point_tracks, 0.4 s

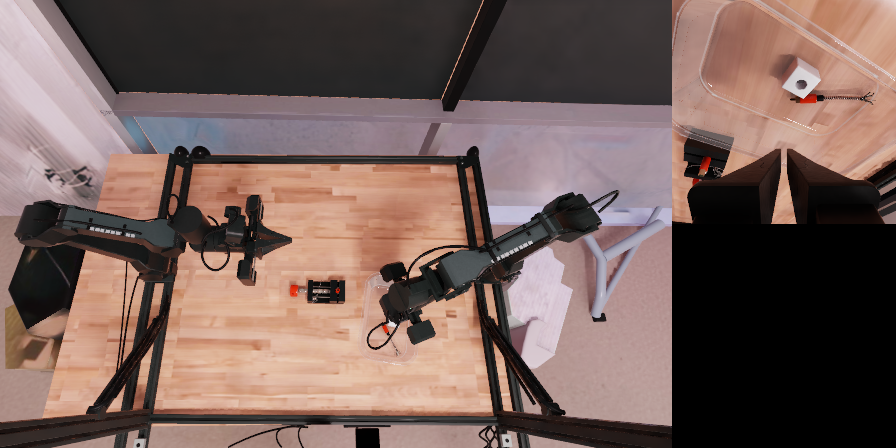R 136 212 958, -41 49 77, 36 86 -35, 4. Camera 1055, 4 -40 -92
0: (420.0, 293.7, 0.866)
1: (389.6, 306.3, 0.962)
2: (393.7, 315.7, 0.954)

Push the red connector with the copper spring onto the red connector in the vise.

0: (421.1, 314.7, 0.855)
1: (392.5, 313.1, 0.965)
2: (391.9, 329.6, 0.949)
